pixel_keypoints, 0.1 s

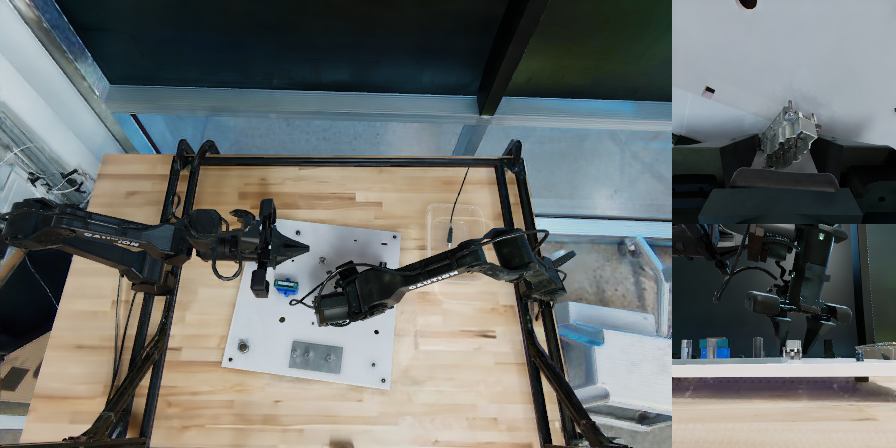R 31 167 1009, -18 7 98, -90 39 -19, 48. Camera 1033, -1 -43 -90

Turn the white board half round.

R528598509517589503508598509
